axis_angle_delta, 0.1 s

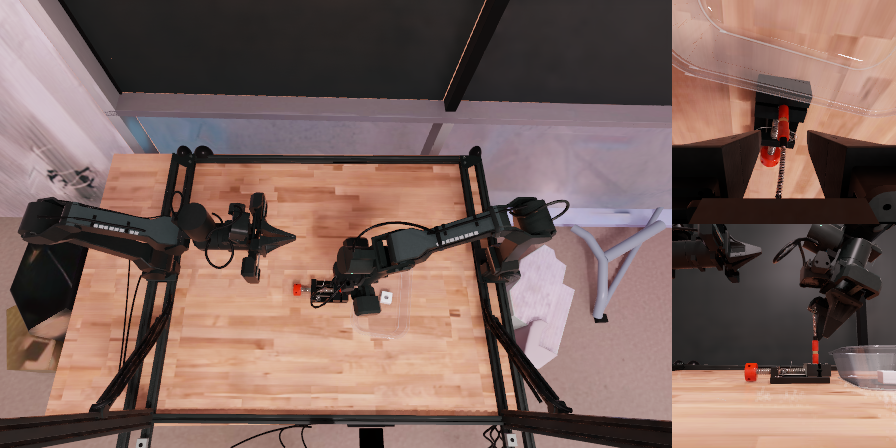R 404 56 89, 39 5 -92, -14 99 -1, 38. Camera 479 314 1043, -4 -40 -91, -100 0 4

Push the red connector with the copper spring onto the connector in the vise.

position: -3.0 -0.4 3.5; rotation: -0.33 -0.89 -0.33 0.1; gripper: 3.9
